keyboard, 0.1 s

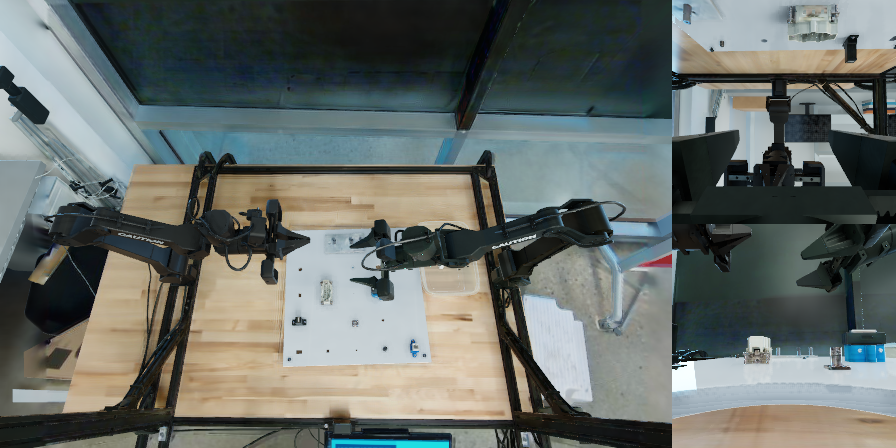R 39 841 293, -93 37 1, -1 0 -100, 80. Camera 1027, -1 90 43, 100 1 0

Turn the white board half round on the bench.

> a7 f13 s5 q1 l2
